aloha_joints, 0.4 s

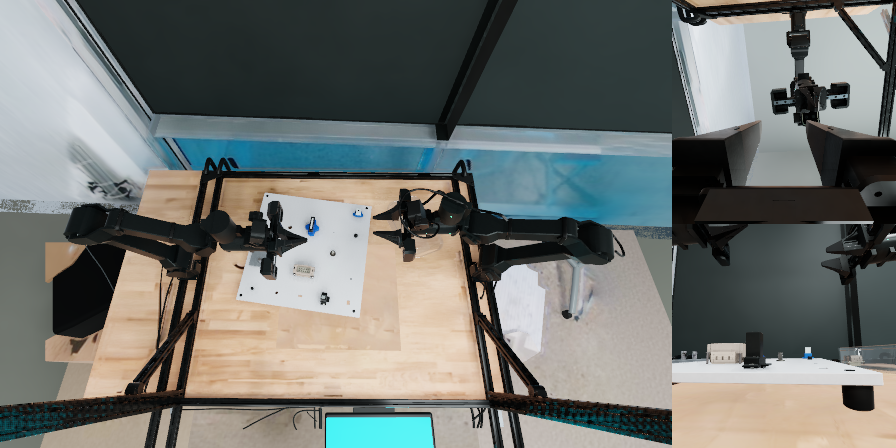R joints -15 58 30 20 -15 2, 355 -50 269, 99 -1 -13, 1 100 6, 40. Camera 463 305 1038, 0 -42 -91, -100 -2 1
[-0.262, 1.013, 0.515, 0.358, -0.255, 0.032, 0.51]

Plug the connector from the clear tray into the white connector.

[-0.589, 0.975, 0.525, 0.127, -0.610, -0.146, 0.51]
